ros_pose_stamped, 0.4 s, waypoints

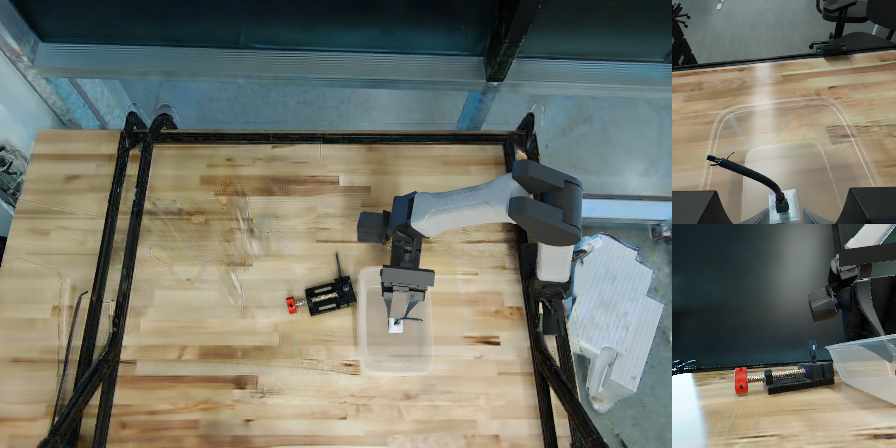R 315 62 44, 9 86 -50, 99 -11 -1, 29. Camera 447 294 1083, -1 -38 -93, -100 0 1
pose: {position: {x: 0.3154, y: 0.0624, z: 0.0437}, orientation: {x: -0.646, y: -0.576, z: -0.369, w: 0.339}}
gripper: {position: 0.0288}

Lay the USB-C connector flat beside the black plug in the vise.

pose: {position: {x: 0.3127, y: 0.0753, z: 0.0430}, orientation: {x: -0.635, y: -0.591, z: -0.360, w: 0.343}}
gripper: {position: 0.0286}
